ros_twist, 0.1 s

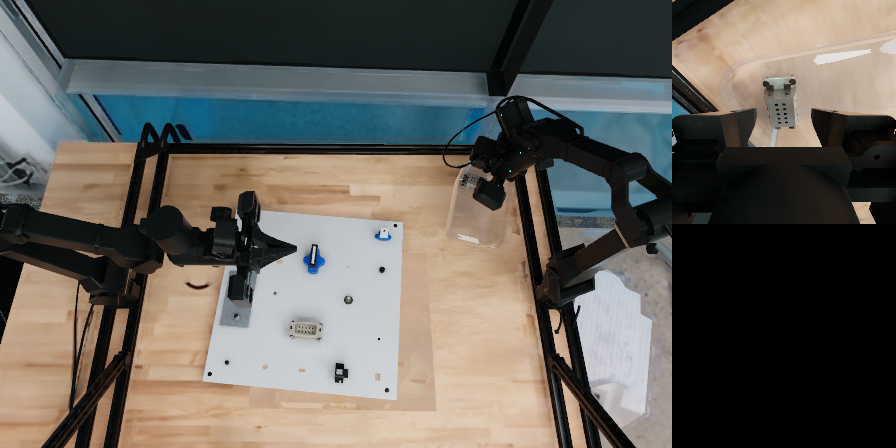R 129 -261 52, 26 -16 -95, 44 90 -3, 55. Camera 465 308 1028, 0 -42 -91, -100 -1 0

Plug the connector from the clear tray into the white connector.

twist: {linear: {x: 0.006, y: 0.001, z: -0.020}, angular: {x: 0.00, y: 0.00, z: 0.00}}
gripper: {position: 0.054}
